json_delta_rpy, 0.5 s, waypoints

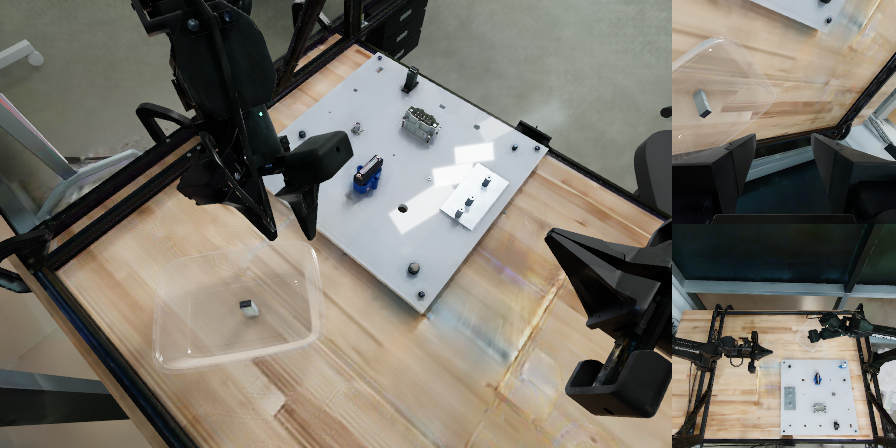R 336 -114 185, 61 -19 -77, 77 40 50, 49. Camera 488 -208 536, -30 34 -89, 74 67 0

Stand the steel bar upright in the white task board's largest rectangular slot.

{"arm": {"position": {"x": -8.8, "y": -33.6, "z": -26.7}, "rotation": {"roll": 10.5, "pitch": 10.6, "yaw": -15.7}, "grip": 0.50}}
